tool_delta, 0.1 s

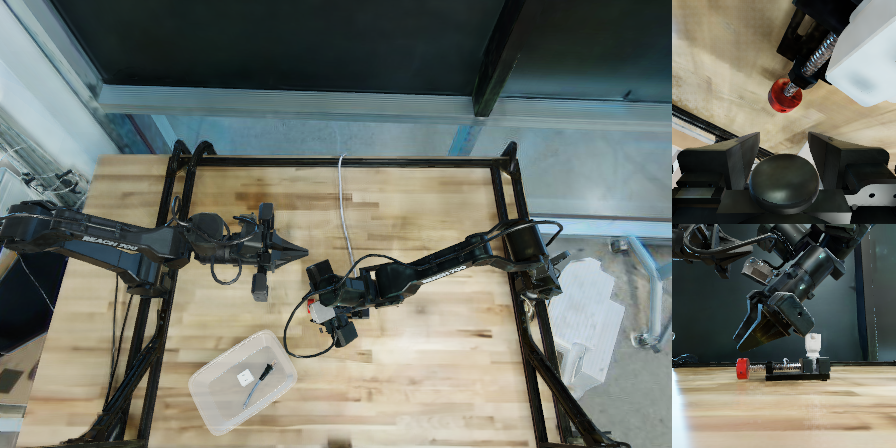R -53 974 240, -69 72 0, 36 35 -86, 50. Camera 1039, 0 91 42, 100 0 0

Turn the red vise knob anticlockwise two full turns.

R508498503500500500501
